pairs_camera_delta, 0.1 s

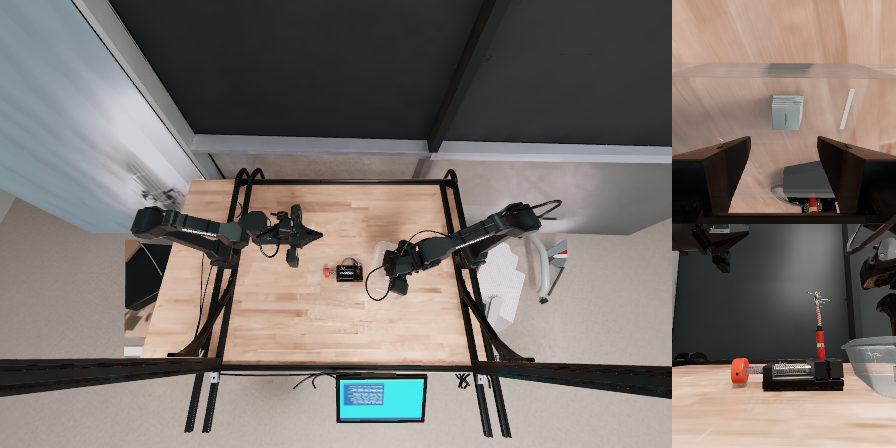R 210 171 1002, -27 34 90, -30 86 -41, 54. Camera 1043, -1 -43 -90

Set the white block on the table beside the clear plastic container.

position x=-7 y=+11 z=+23 rotation rx=-0.6 ry=+1.4 rz=-0.6
